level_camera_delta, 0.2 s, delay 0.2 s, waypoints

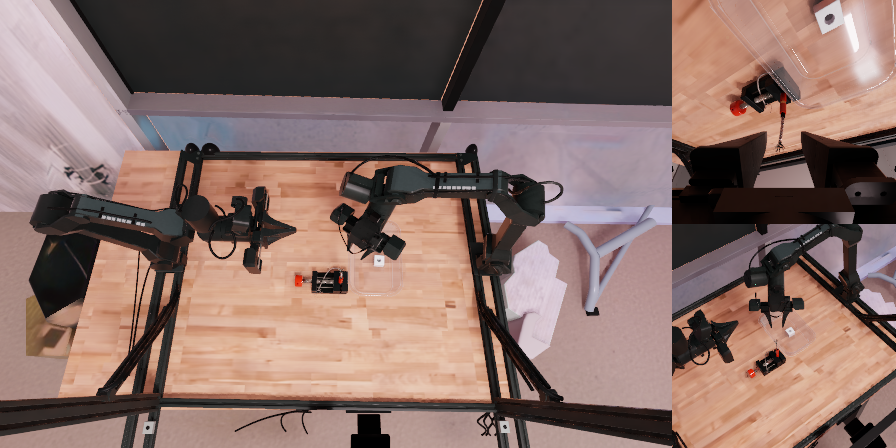R 82 873 307, -32 84 -44, 83 2 -56, 36. Camera 1024, 3 92 40, 100 -3 0

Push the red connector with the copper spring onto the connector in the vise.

done
